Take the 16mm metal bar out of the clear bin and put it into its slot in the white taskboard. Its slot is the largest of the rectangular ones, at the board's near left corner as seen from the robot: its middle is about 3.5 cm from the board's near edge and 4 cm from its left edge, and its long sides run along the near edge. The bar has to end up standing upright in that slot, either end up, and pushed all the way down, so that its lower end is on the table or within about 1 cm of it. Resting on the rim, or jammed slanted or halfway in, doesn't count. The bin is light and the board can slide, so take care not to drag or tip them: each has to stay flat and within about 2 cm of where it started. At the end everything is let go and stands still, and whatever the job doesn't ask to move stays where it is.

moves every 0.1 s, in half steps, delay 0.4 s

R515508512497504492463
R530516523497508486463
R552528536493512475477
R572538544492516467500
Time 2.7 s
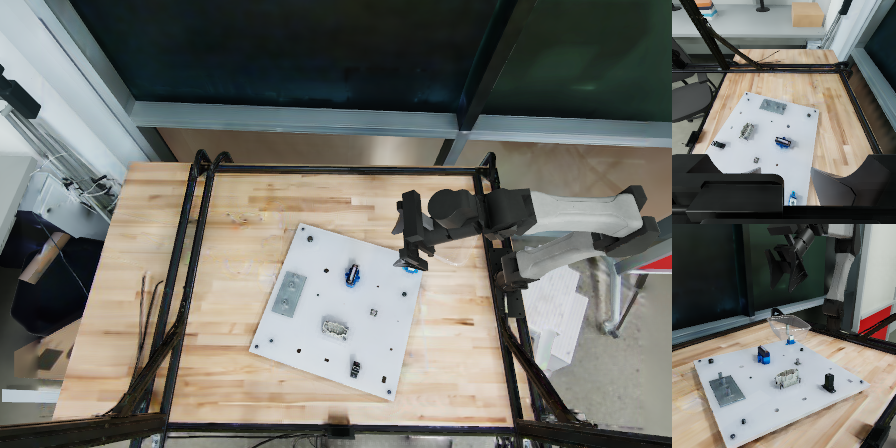C565 R537689322423564502502499600074

R570536534490512467508
R576538532489512466500
R580540532487512464500
R572536527488510468500
R574540528489508466500
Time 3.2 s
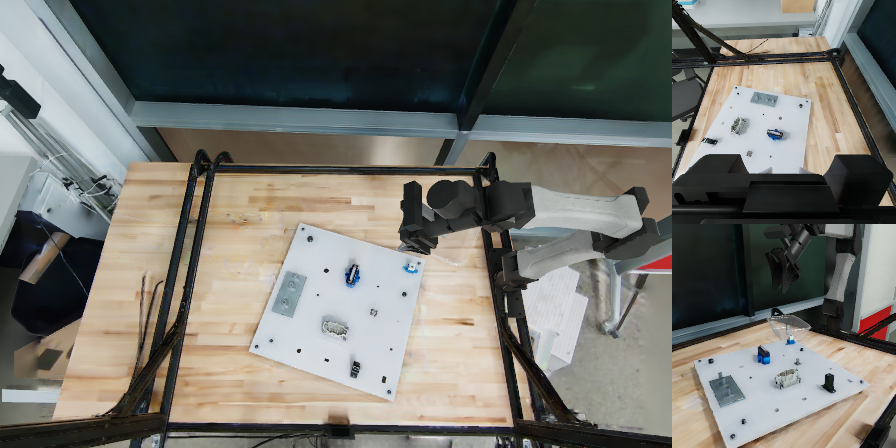C565 R542692329430571507510500600038

R577544529488508462500
R569542526488508466500
R572548529486510462500
R574550526485508461500
R566548523487508464500
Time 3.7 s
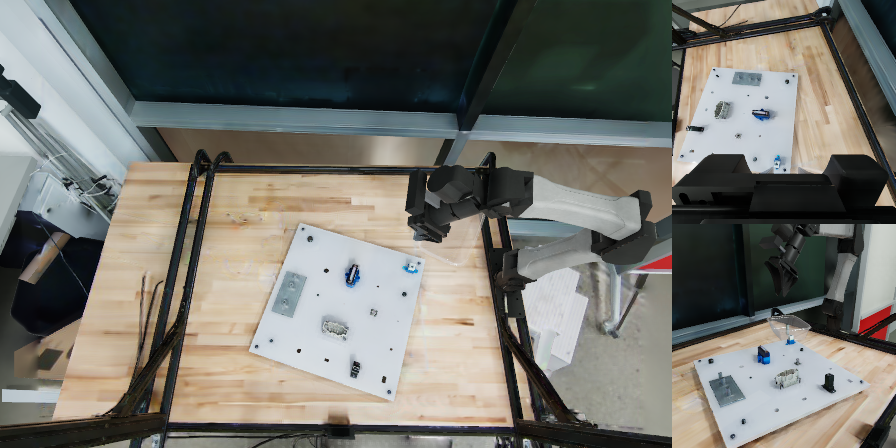C565 R553697336442581510520503598037

R571552525486508462500
R574556526485508461500
R570556521484508463500
R573564520483510459500
R576566521485510459500
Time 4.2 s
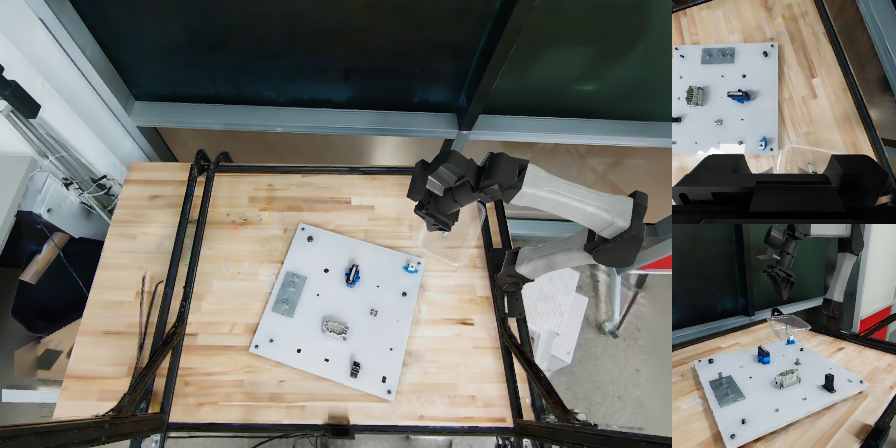C565 R565703345459591510531503595037

R569558519486508462500
R570564521485510461500
R565564521486510462500
R563562519487510464500
R554560512490506472500
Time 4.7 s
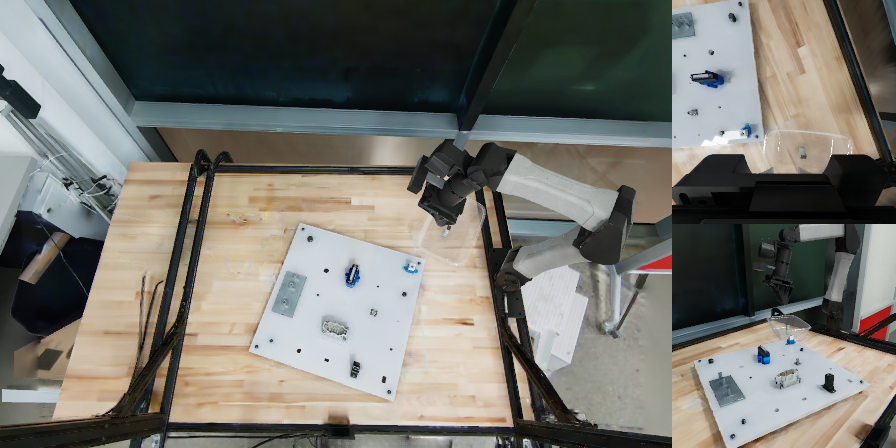C565 R575711352477597506540504591037

R541552506492502479500
R531548503494500485500
R524542506496498489500
R519538506497498491500
R517534505497500492500
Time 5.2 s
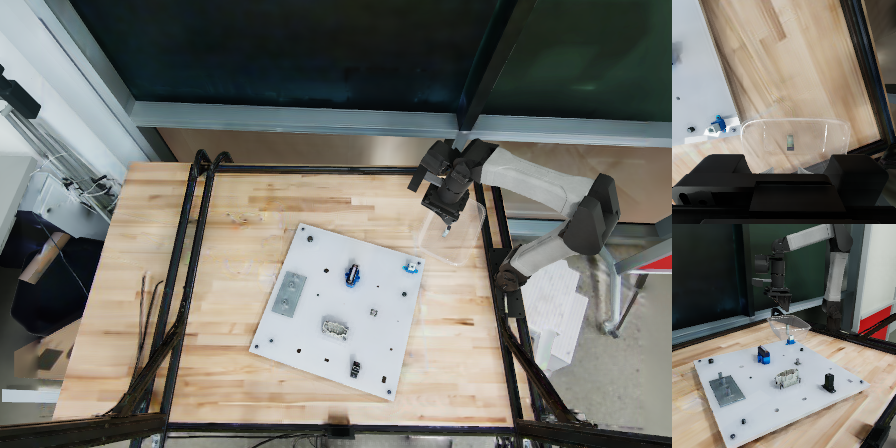C565 R584721356494600501548502588037

R517532505497500492500
R518532502497500492500
R518532502497500491500
R519530499497500491500
R516524498497498491500
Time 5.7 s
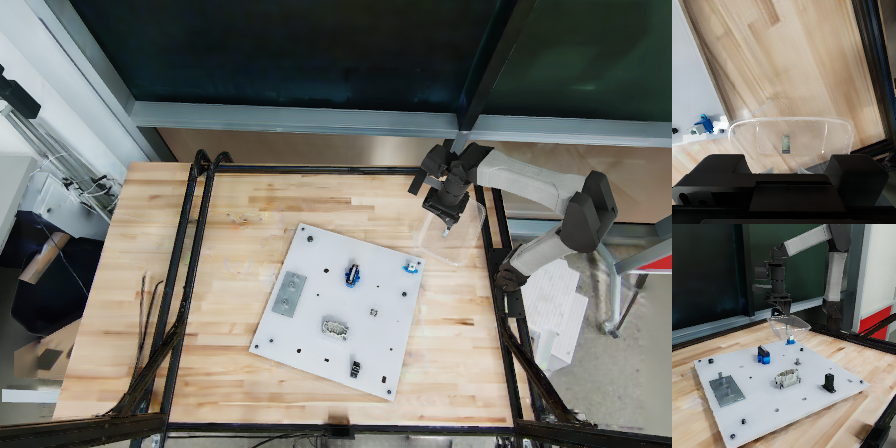C565 R586726357497600500548501588037

R516520496495498493500
R516516496495498493500
R515516494495500493500
R514516493495500491500
R514516493495500491500
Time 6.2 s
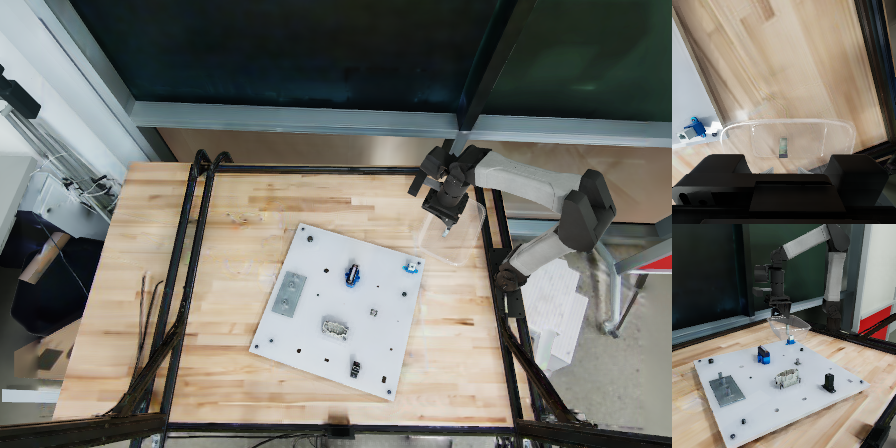C565 R587729358498600501548500588037

R514512493495500493500
R509506497
R506502498
hold
hold
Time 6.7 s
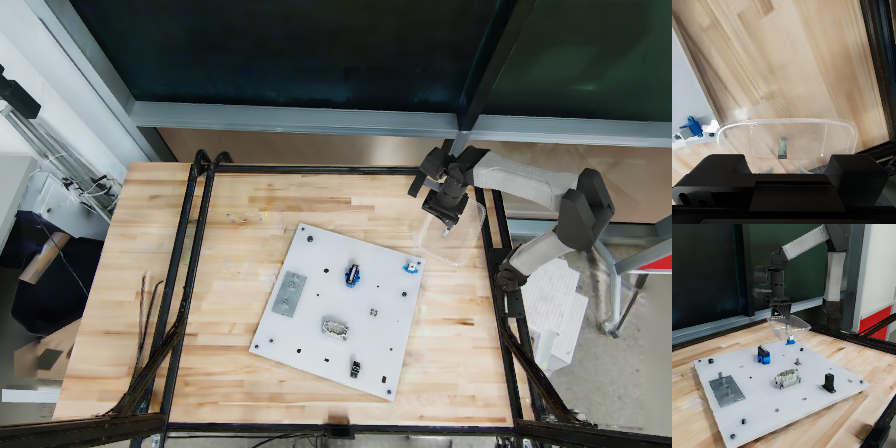C565 R588730358500600500548501588037

hold
R499510496500498500500
R497522492
R495532491500496500500
R492534496
R487530500503496503500
R486520503503496503500
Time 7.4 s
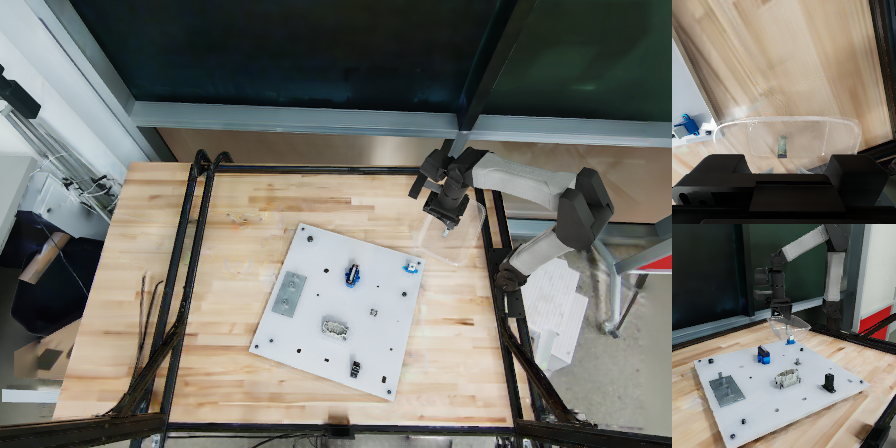C565 R589732358501600499548501588037

R487516505503496503500
R487516505
R491520503
R492522501
R492520501
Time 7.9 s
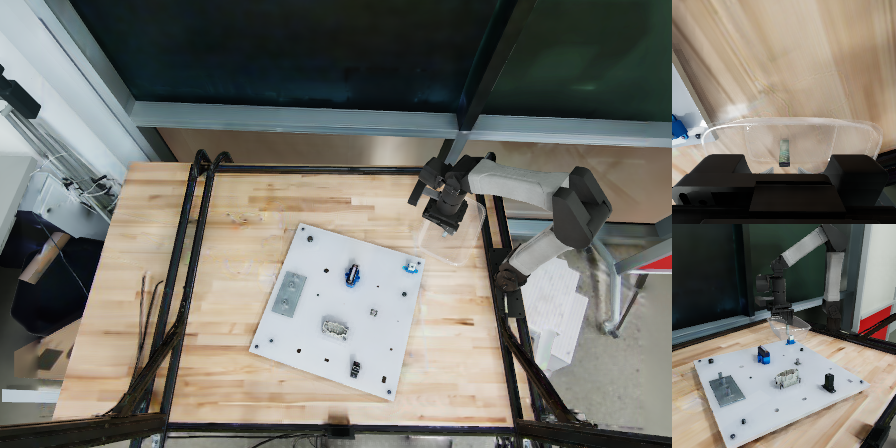C565 R590737356502600498547501588037

R491514503
R489508504
R489504504
R492502501
R492502501
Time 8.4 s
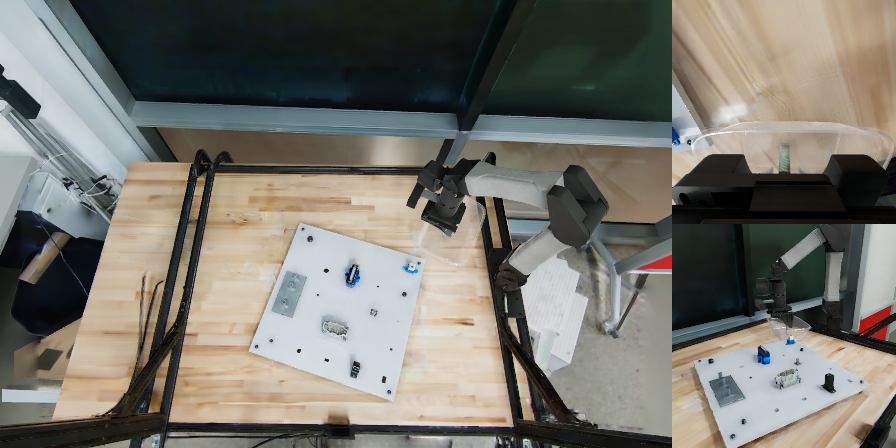C565 R590740356503600498547501588037

R494502500
R494502500
hold
hold
hold
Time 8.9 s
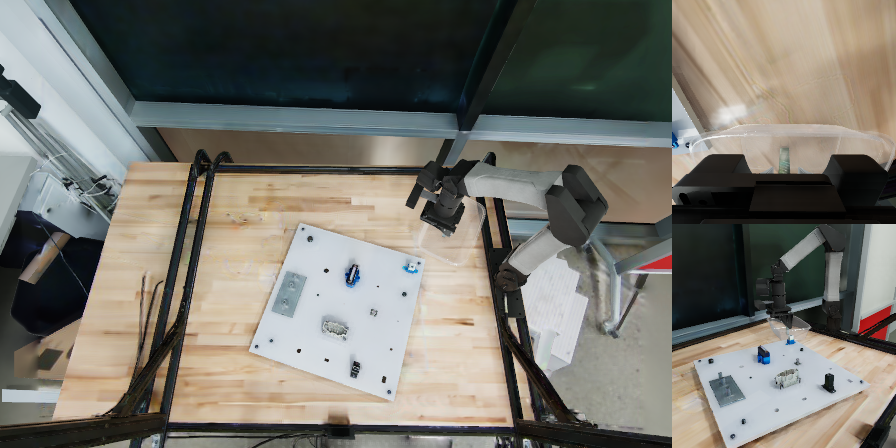C565 R589741356502600498546501589037

hold
hold
R500500500500502500464
R500500500500502500464
R500500500500502500477
R500500500500500500488
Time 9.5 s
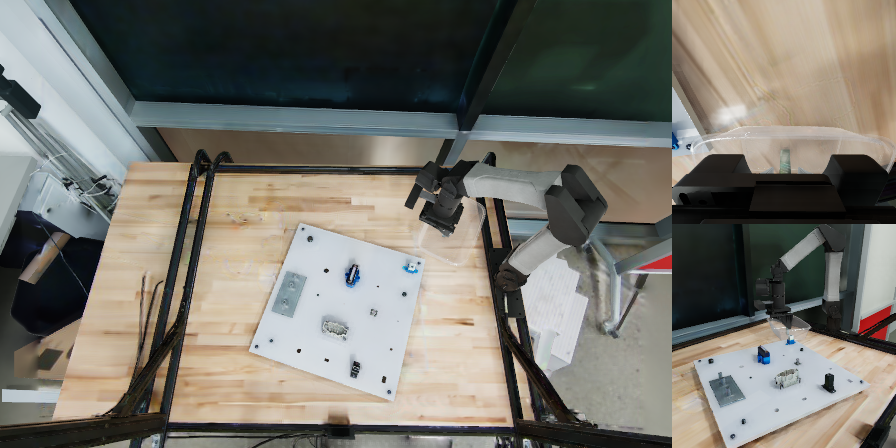C565 R589741357501600499546500589037

R500500500500500500488
R500500500500500500488
R499474498
R499448496
R490408478
R477376460
R470386436504502505490
R475414420
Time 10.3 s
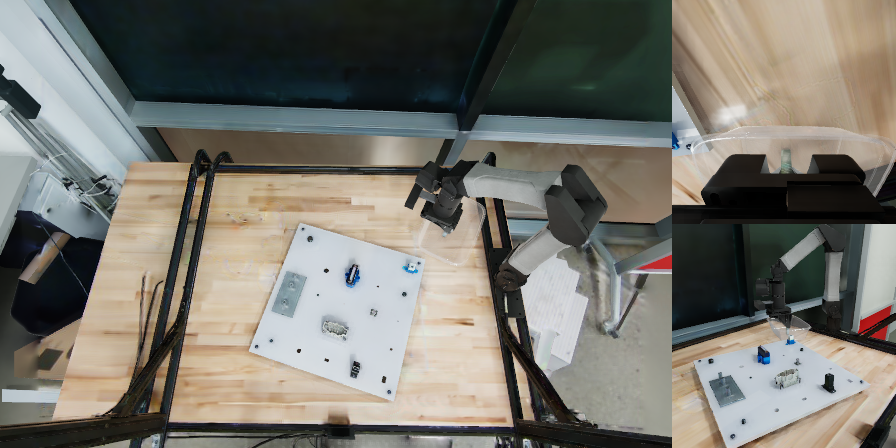C565 R589741356502600498546501589014

R483442413499506498490
R493462434499508496490
R484468440503510501490
R475470437509508507490
R465470428512506508490
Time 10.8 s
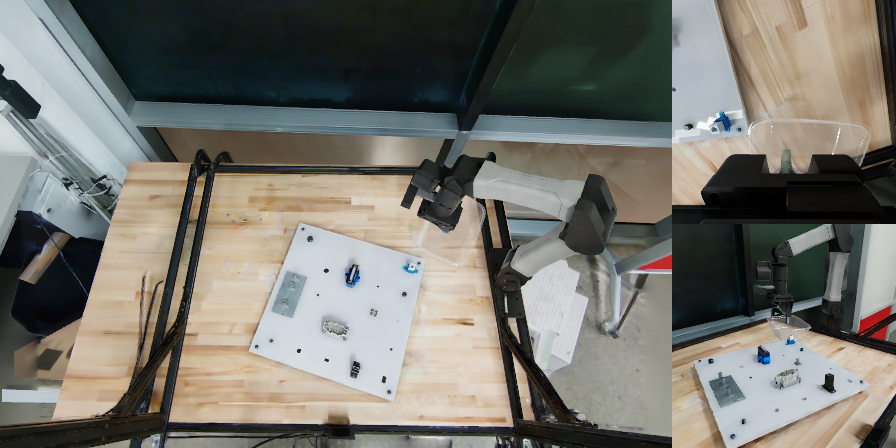C565 R581725350498600502542499591014

R470474443508506510490
R468478448509510512490
R467482444510510511490
R457482429511506513490
R460482444509506514490
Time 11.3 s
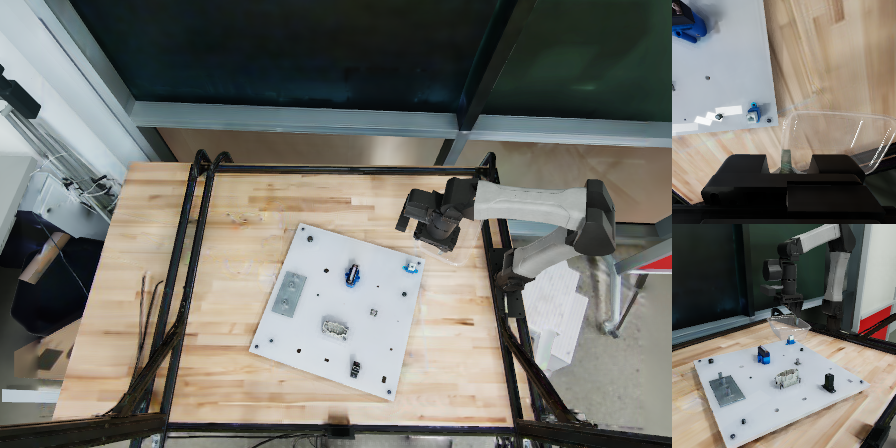C565 R577722333501600503538497593014

R457488448509510514490
R455496446509510512490
R449498431510506511490
R454496445507506512490
R454494445507508512490
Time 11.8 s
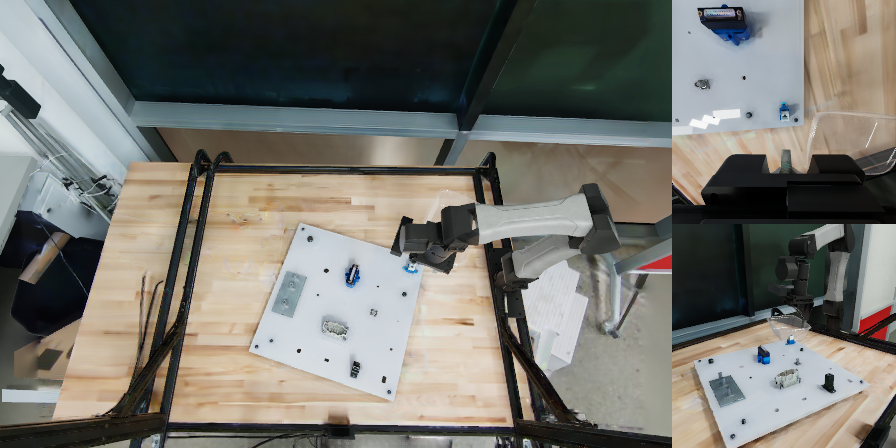C565 R572721321497600508536493593014

R453494443507508514490
R447496432509506514490
R458496443507504512490
R456498444507506512490
R455498442507506512490
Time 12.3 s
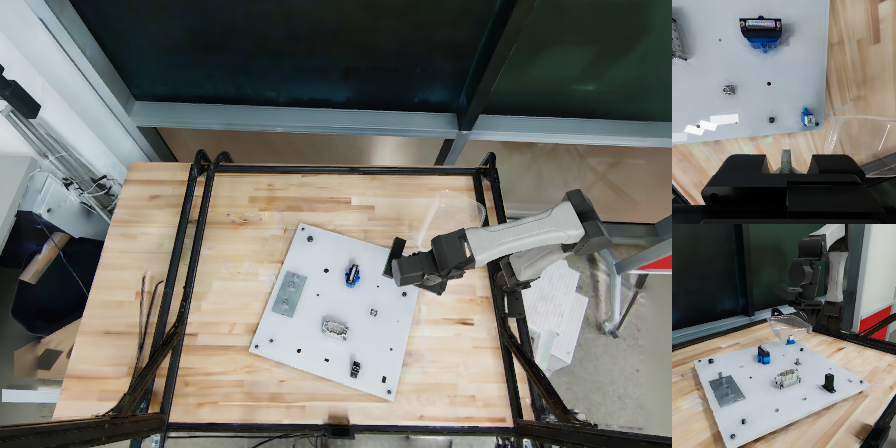C565 R566722309494599514535489593014

R449500431509504512490
R460498442506502511490
R460498444506504511490
R460498442508504510490
R451500431509504512490
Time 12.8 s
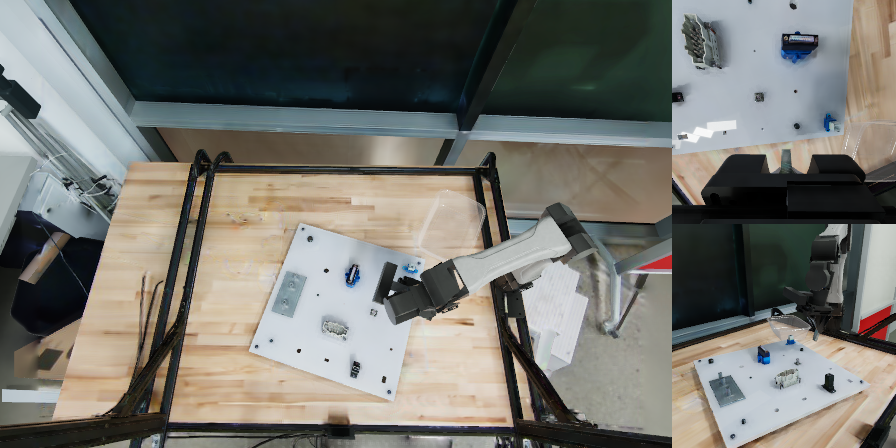C565 R558724296490598519534485593014

R467500444507502508490
R470500447507502508490
R468498448509502507490
R458500439510502509490
R468500448507502508490
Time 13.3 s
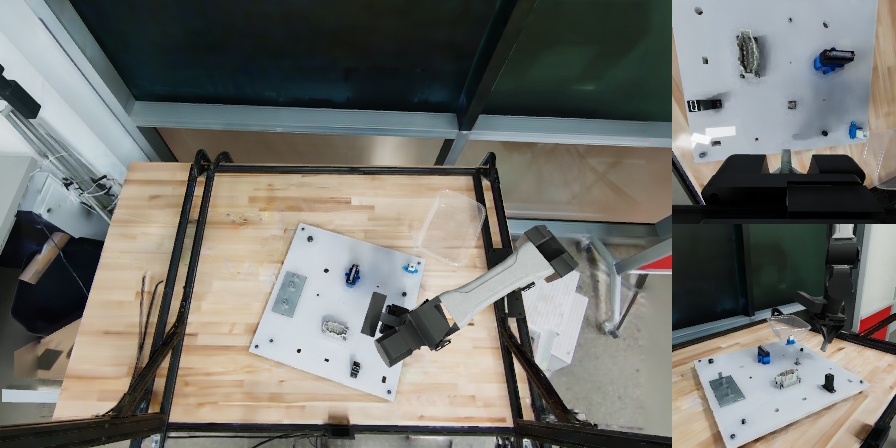C565 R550727282484596523532483593014

R478500457506502504490
R482498468507504502490
R481496471505504502490
R483498477505504502490
R491496482
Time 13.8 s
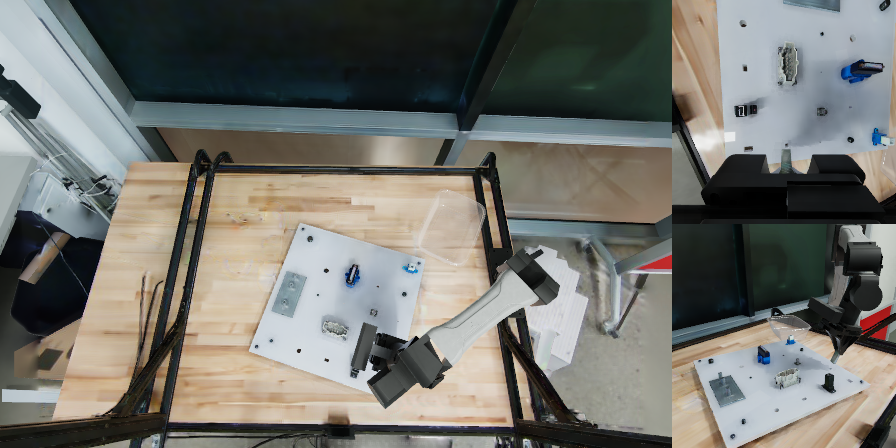C565 R543729270480594526531481593014

R494494483
R493494486
R493494488
R493494488
R493496488503502501490
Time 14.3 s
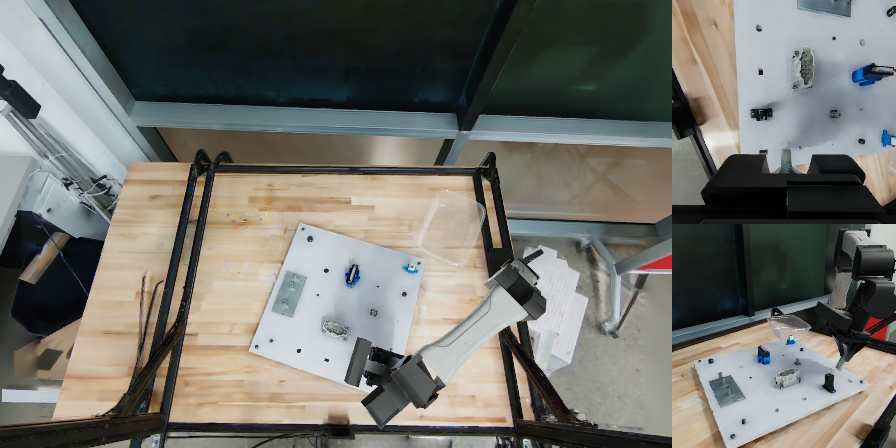C565 R540731263479594528531479593014

R497494491
R499494496
R500492500
R499492503
R499492503
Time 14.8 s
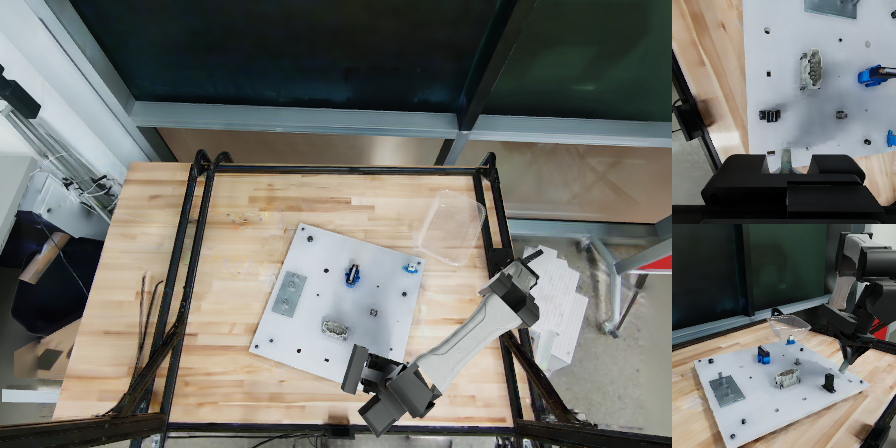C565 R538731260479593529532479592014

R498492501
R498494501
R498496501
hold
hold
